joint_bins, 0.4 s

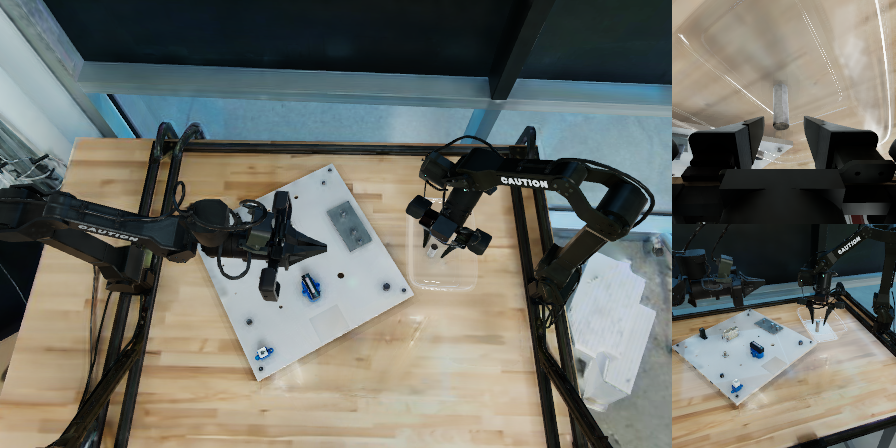R joints -38 94 52 -52 -30 -95, 246 -84 51, 26 44 -86, -83 55 3, 41. Camera 457 301 1037, 1 -41 -91, -100 -3 0

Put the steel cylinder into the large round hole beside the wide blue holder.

128 129 127 130 128 128 0
